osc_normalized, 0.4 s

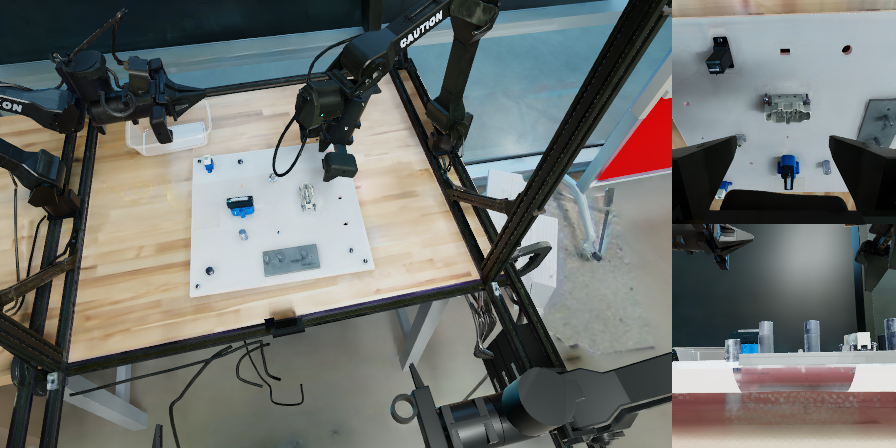R 323 95 152, 31 -3 -95, 9 100 -1, 78. Camera 440 708 838, -13 -55 -83, -97 22 0

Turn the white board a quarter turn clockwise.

done
